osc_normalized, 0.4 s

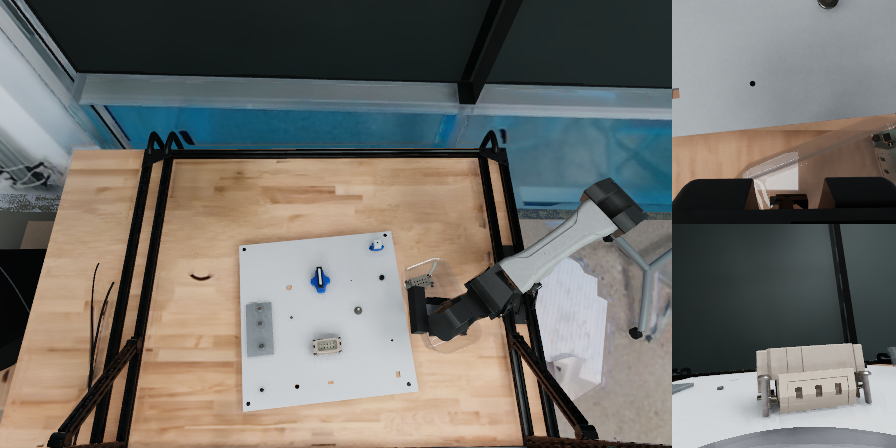R 192 113 44, 35 3 -94, 2 -100 -2, 11. Camera 446 312 1061, -1 -41 -91, -100 0 1

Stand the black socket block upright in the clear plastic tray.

[0.000, -0.001, -0.003, -0.006, -0.001, -0.004, 1.00]
